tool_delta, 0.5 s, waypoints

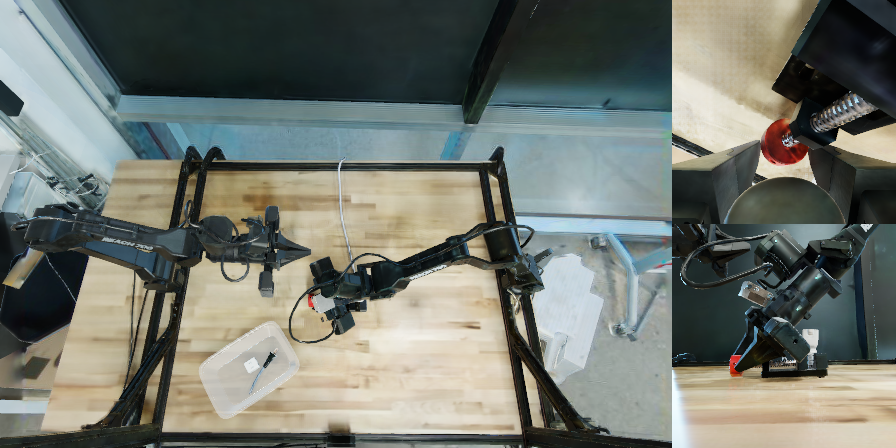R -58 1002 244, -69 72 1, 36 35 -87, 38. Camera 1029, 0 91 42, 100 0 0

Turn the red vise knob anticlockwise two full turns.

R500500500500499540490
